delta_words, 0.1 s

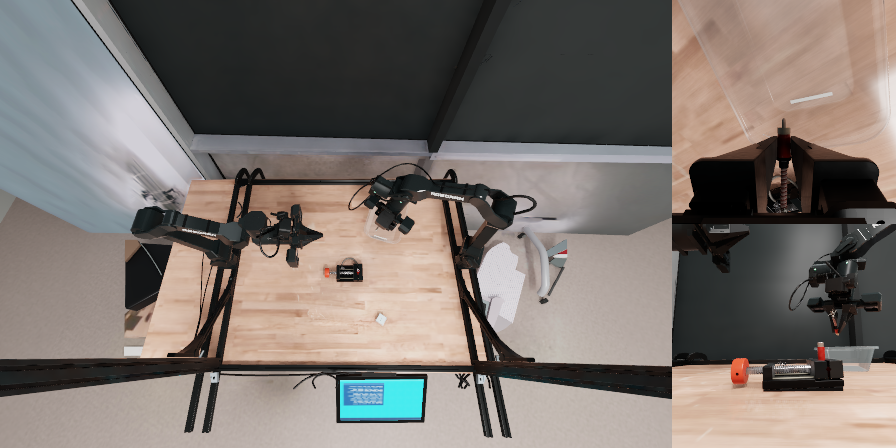R 168 933 459, -23 97 -4, 79 17 -59, 10. Camera 1043, -1 90 43, 100 1 0

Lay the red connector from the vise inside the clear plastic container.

R right 12 down 2 away 25 tipaway 5 ccw 6 tipright 6 close 10
